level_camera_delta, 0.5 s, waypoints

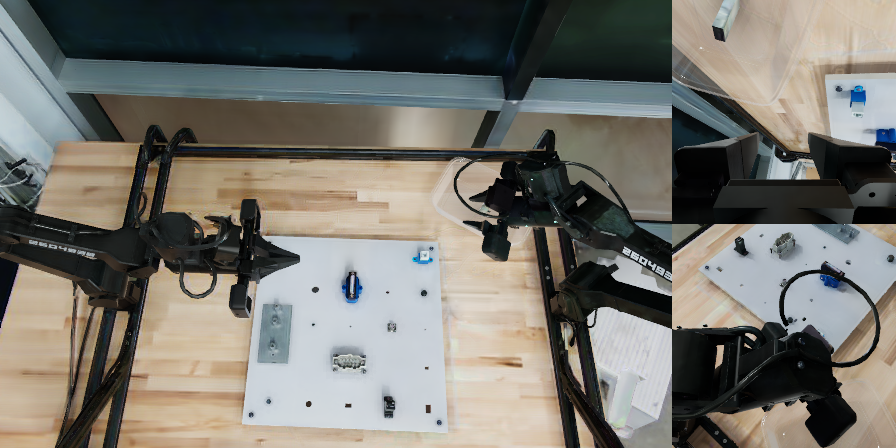R 272 904 446, -66 67 34, -31 17 -94, 46. Camera 1034, 0 91 42, 100 0 0

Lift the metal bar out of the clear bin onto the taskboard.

R575546552476519485495
